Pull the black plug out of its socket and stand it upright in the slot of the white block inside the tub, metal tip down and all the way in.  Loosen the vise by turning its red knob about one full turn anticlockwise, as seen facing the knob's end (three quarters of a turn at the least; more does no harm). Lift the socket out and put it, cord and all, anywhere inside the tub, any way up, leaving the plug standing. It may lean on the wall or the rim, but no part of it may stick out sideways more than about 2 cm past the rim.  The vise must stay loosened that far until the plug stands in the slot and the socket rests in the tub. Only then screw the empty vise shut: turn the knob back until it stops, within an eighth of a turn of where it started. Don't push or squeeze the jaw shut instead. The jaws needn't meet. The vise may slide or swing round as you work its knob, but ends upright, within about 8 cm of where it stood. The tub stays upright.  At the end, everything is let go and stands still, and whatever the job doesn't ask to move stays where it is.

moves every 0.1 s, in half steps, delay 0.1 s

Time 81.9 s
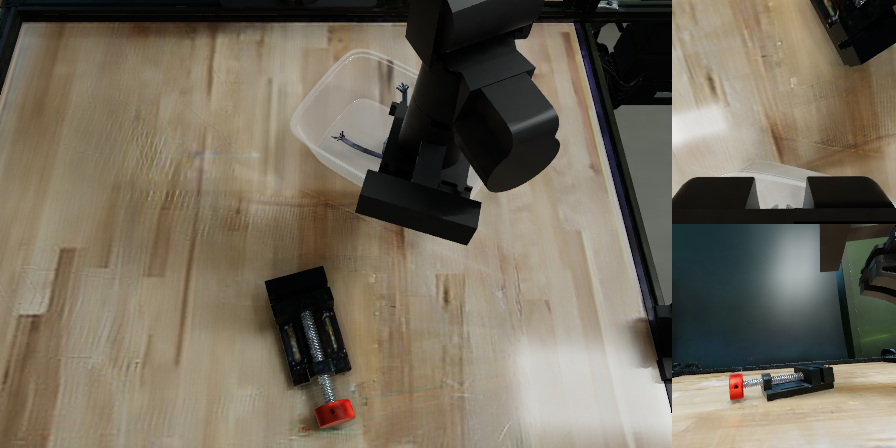C563 R522638332487599490405491529006

hold
hold
hold
hold
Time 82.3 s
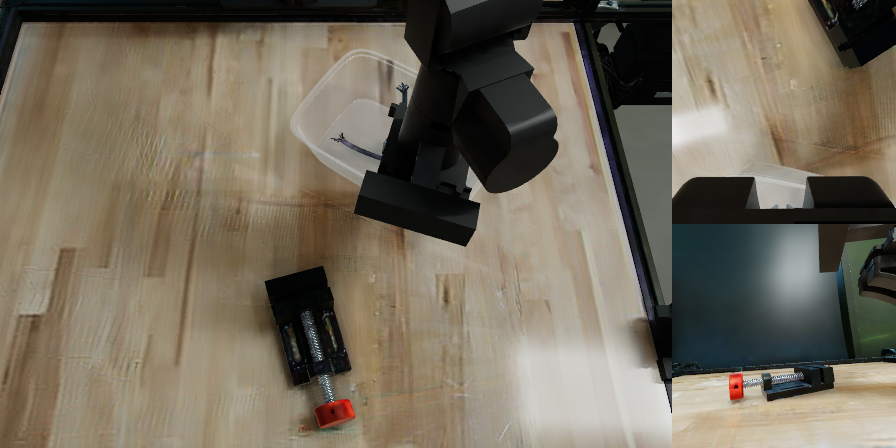C563 R522638331487599489405491529006

R500498502502500502521
R500498502502500502521
R500498502502500502520
hold
hold
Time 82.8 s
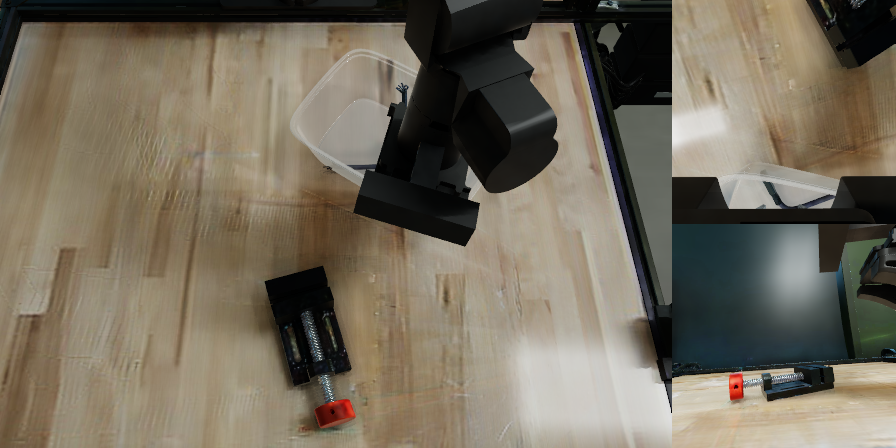C563 R521638331487599489405490529027

hold
R504498498
R504496496
R502490498
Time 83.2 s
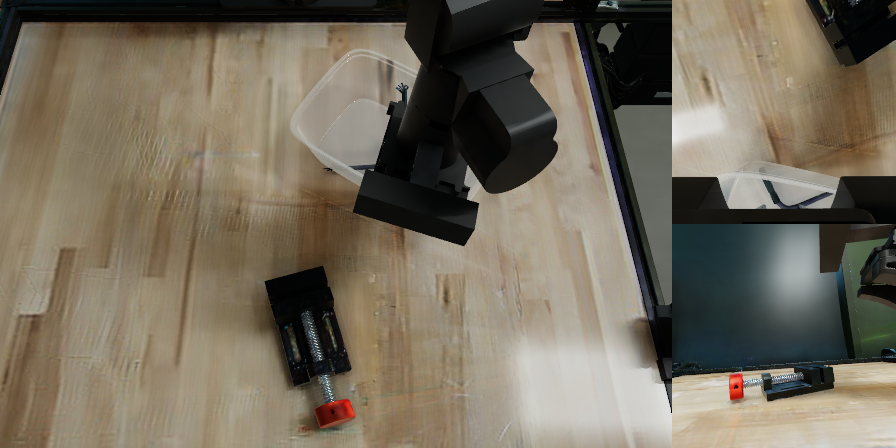C563 R521638332486599490405490529027

R500486500
R498468502502498500500
R498450500
R496438480494492492500
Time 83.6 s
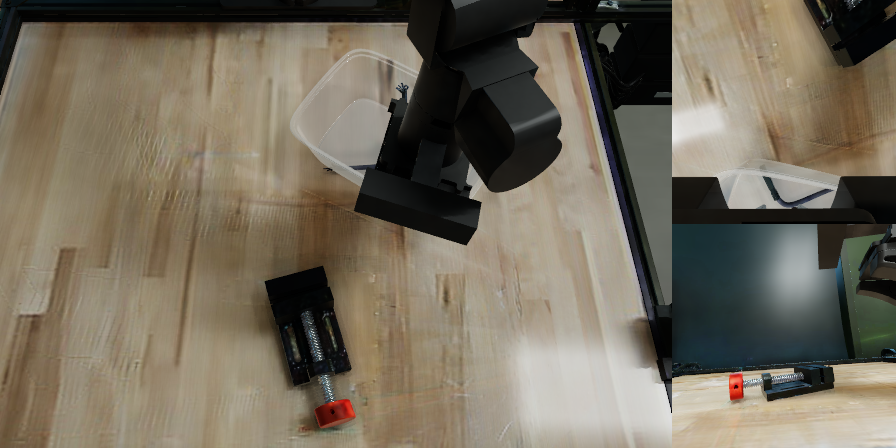C563 R521636331486599491405489529027

R494434464490488486500
R481448444484482480507
R477458426480478476507
R481472428478478476500
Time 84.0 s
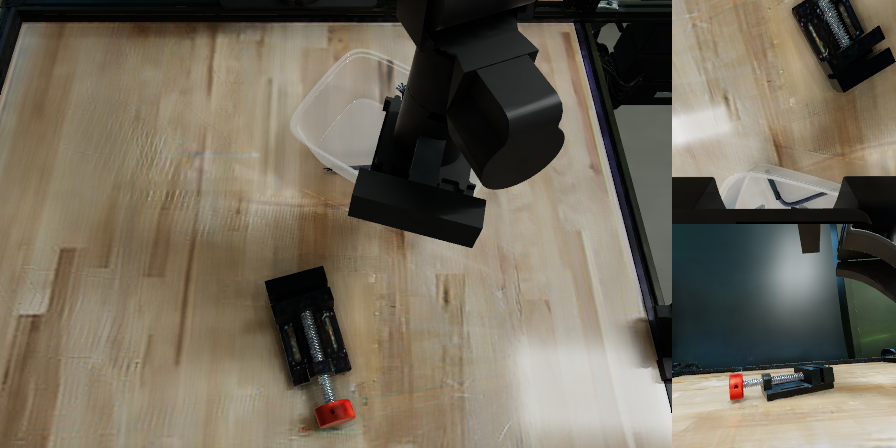C563 R519629325491599486404495526032

R481482420476476474504
R483490414474474474500
R481494410474474474500
R477502404474474474505
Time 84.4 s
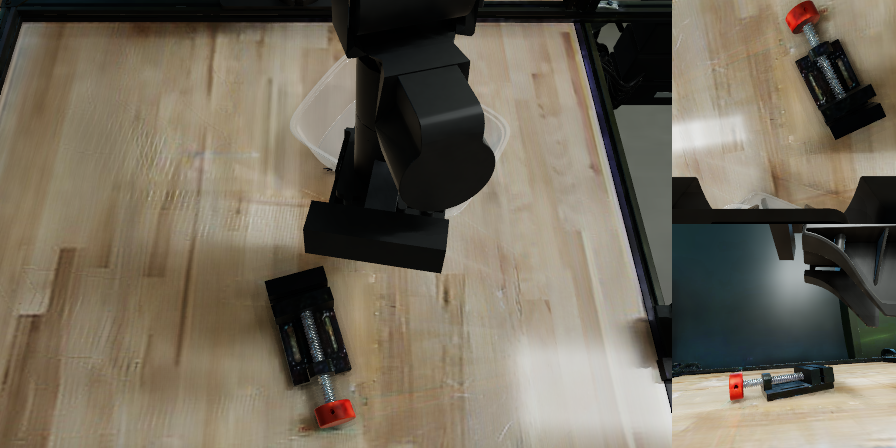C563 R514627314502597477402507519039

R477504404474472472505
R479504408474472472500
R479502406472474472505
R479500406472474472505
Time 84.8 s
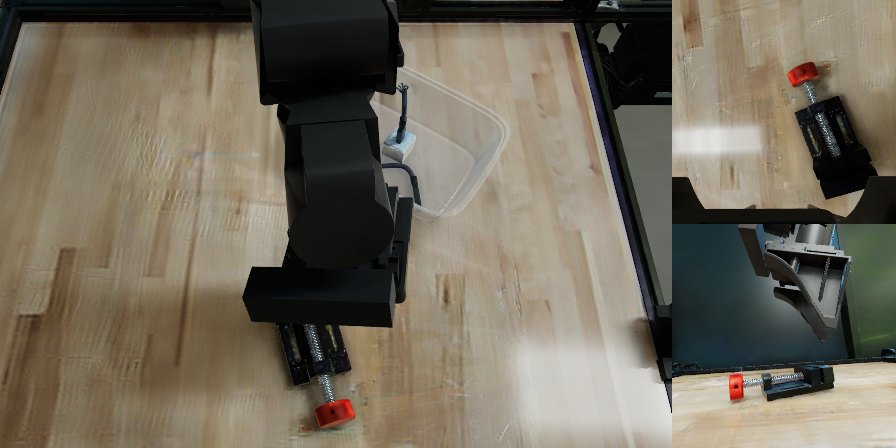C563 R508629301515594469402519510045

R481498408472474472500
R481500406470474472506
R483502408468472472505
R487502416470474474500
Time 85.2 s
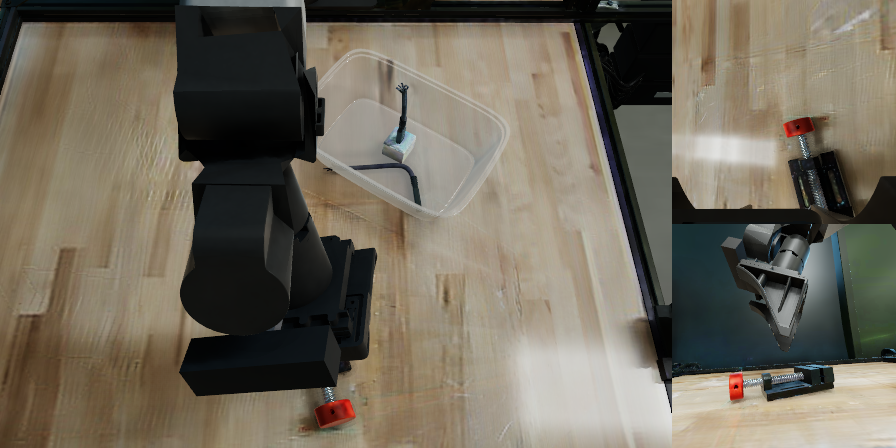C563 R502630287529587460405532500053

R495512420468474472500
R503518428468474470500
R509516442470476474500
R514518454476480472500
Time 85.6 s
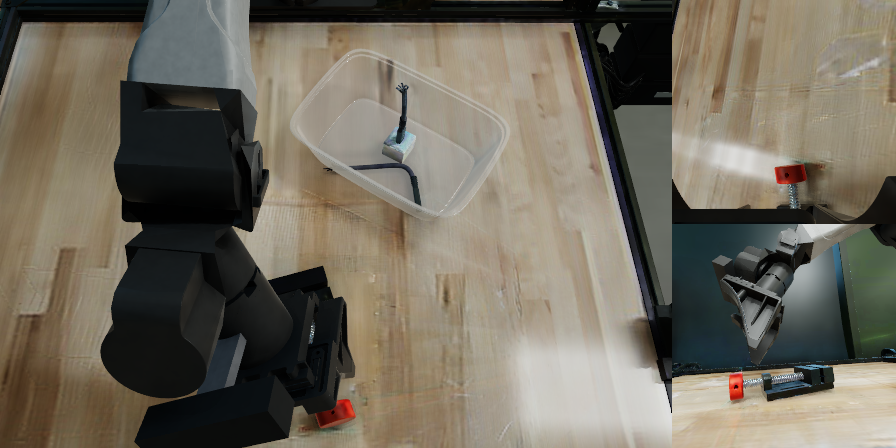C563 R499635277543578454410542488054

R518514462478482470500
R518510466480484470500
R514510476486488470489
R512508482492490472489
